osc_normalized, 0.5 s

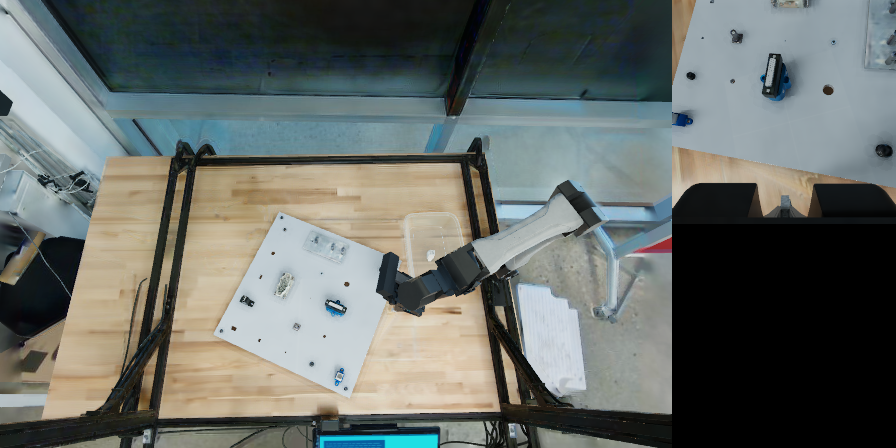R 289 122 118, 54 1 -84, -25 -95 -17, 7. Camera 450 305 1063, -1 -39 -92, -100 1 1

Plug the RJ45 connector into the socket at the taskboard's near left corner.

[0.222, 0.265, 0.004, 0.062, -0.054, -0.043, 1.00]
